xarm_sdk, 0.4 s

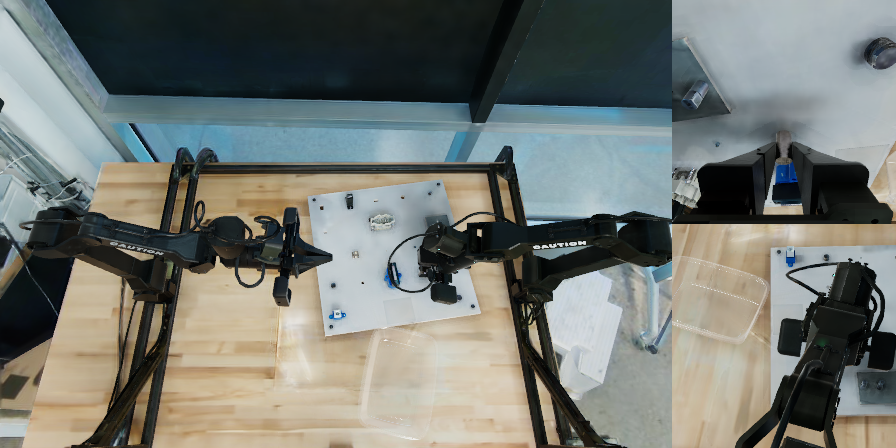R 258 -39 49, 44 -3 -90, 5 100 -1, 16. Camera 477 305 1038, 0 -43 -90, -100 0 0
arm.set_servo_cartesian([258.4, -39.5, 48.9, -179.3, 26.3, 177.2])
arm.set_gripper_position(167)

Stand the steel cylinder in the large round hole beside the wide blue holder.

arm.set_servo_cartesian([258.4, -39.5, 40.3, -179.3, 26.7, 177.6])
arm.set_gripper_position(0)
